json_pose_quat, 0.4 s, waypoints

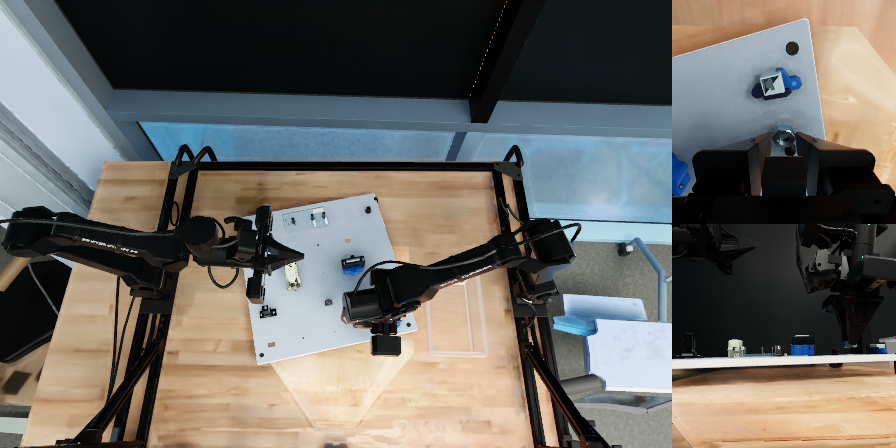R 366 79 58, 14 0 -99, 0 100 0, 21. Camera 449 311 1053, 2 -43 -90, -100 -2 -1
{"arm": {"position": [0.366, 0.079, 0.058], "rotation": [0.068, -0.001, 0.998, -0.001], "gripper": 0.021}}

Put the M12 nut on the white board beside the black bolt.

{"arm": {"position": [0.367, 0.080, 0.046], "rotation": [0.069, 0.002, 0.998, -0.001], "gripper": 0.034}}
